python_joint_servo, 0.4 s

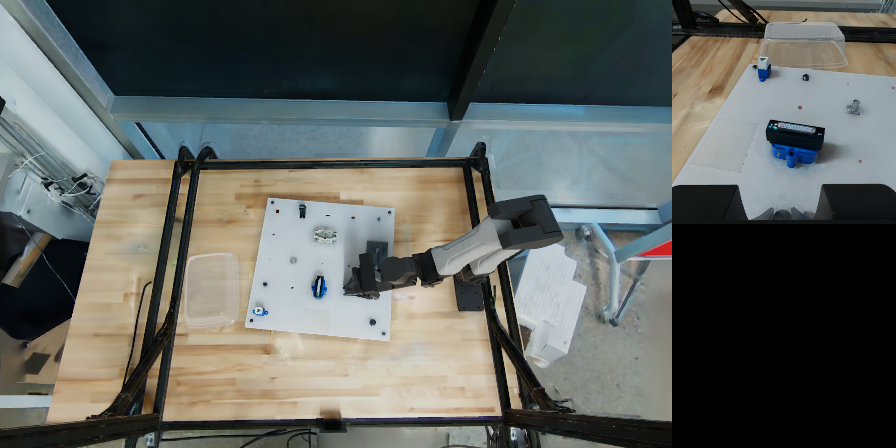R joints 10 80 17 37 6 3, 336 46 44, 90 6 -44, 7 -100 1, 13. Camera 378 296 1078, -1 -40 -92, -100 2 1
arm.servo_j([0.180, 1.400, 0.300, 0.640, 0.098, 0.045])
arm.gripper.move(0.013)

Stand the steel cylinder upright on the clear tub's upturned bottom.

arm.servo_j([0.181, 1.215, 0.401, 0.348, 0.099, 0.047])
arm.gripper.move(0.000)
